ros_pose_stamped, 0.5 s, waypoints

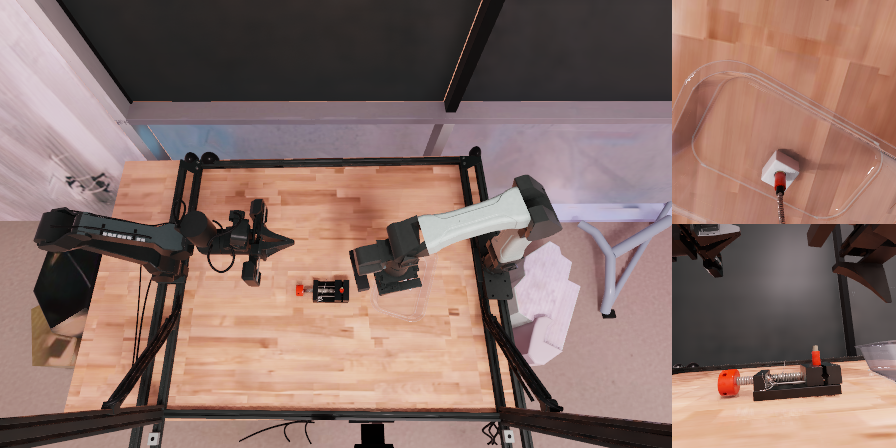R 262 50 142, -3 -1 -100, 21 -98 1, 62. Camera 447 319 1068, -1 -39 -92, -100 0 0
pose: {position: {x: 0.2620, y: 0.0495, z: 0.1423}, orientation: {x: 0.994, y: 0.105, z: -0.014, w: 0.005}}
gripper: {position: 0.0621}

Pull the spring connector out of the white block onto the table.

pose: {position: {x: 0.2509, y: 0.0506, z: 0.1370}, orientation: {x: 0.993, y: 0.106, z: -0.052, w: 0.008}}
gripper: {position: 0.0624}
